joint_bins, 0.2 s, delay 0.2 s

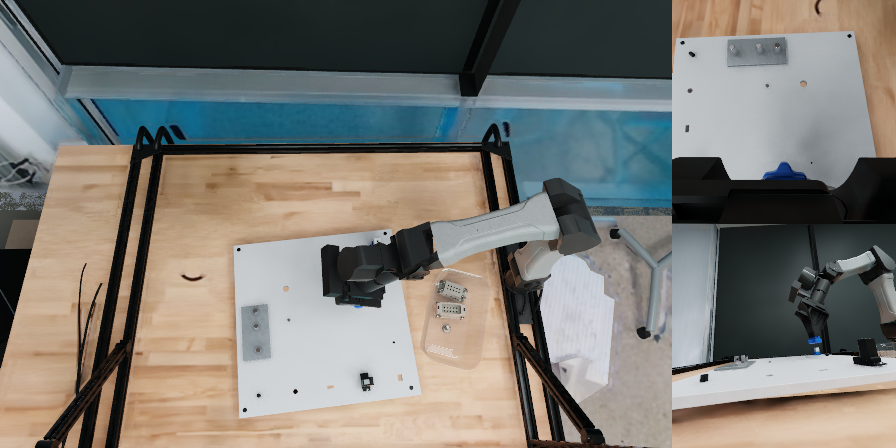R joints 8 98 75 -39 3 4, 382 50 110, 49 2 -87, 5 -100 1, 45. Camera 446 308 1057, -2 -40 -92, -100 1 1

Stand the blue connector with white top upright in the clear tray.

139 114 115 126 135 140 119
